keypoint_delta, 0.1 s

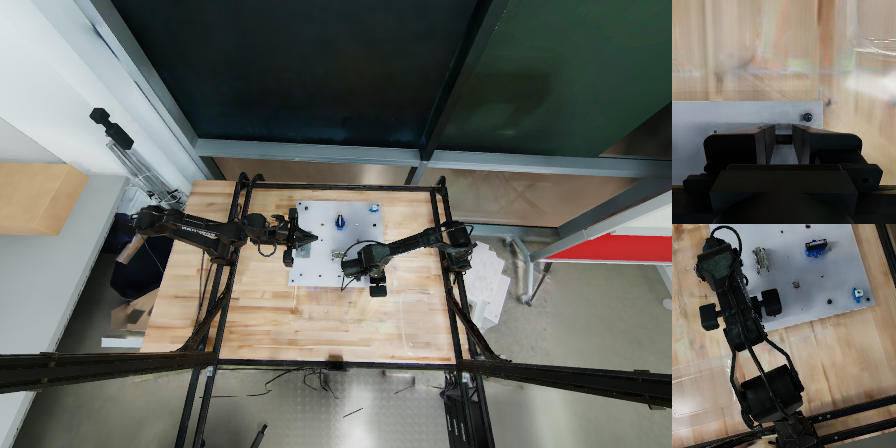R 180 984 251, 25 97 0, -2 0 -100, 16. Camera 1029, 1 90 43, 100 -1 0

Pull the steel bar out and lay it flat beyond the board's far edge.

R499478500499501484500501516
